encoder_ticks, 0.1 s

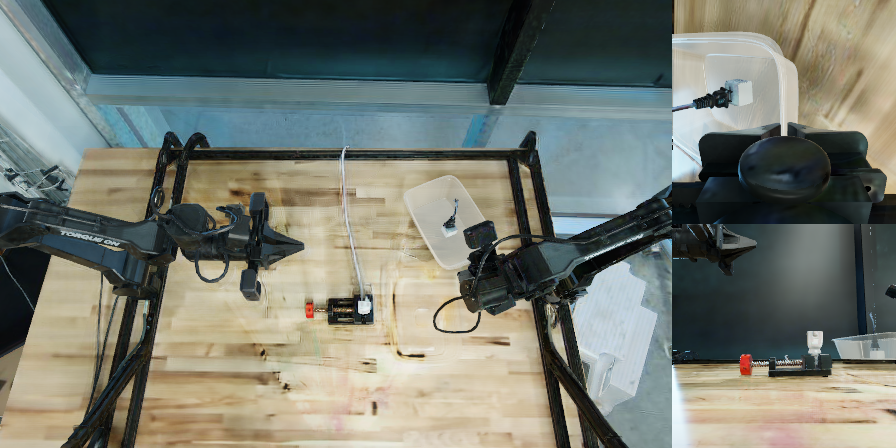R joints 18 64 34 -56 35 -7, 181 -46 81, 23 -53 -82, -33 75 -57, 5. Camera 458 309 999, 2 -43 -90, -100 -2 -2
2252,2774,2433,1408,2447,1965,5

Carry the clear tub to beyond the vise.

2236,2809,2466,1421,2447,1944,0
